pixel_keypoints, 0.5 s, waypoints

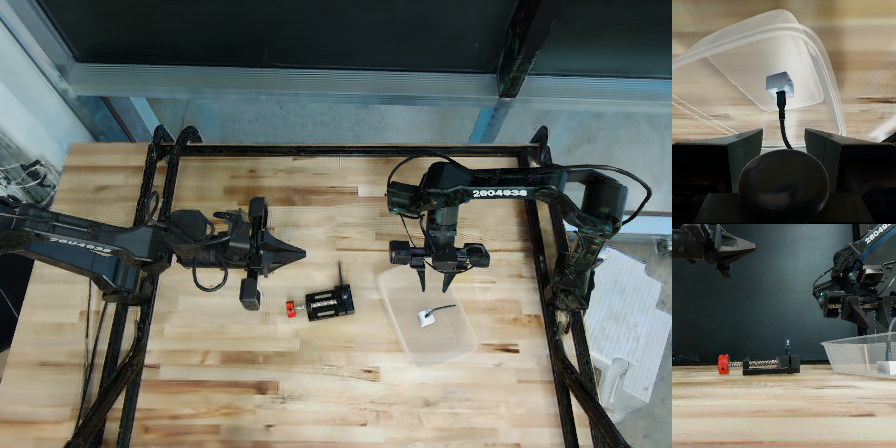R 196 124 967, -2 92 39, 100 3 -2, 37. Camera 1029, -1 -42 -91

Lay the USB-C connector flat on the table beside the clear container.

R601552523582630522607631522
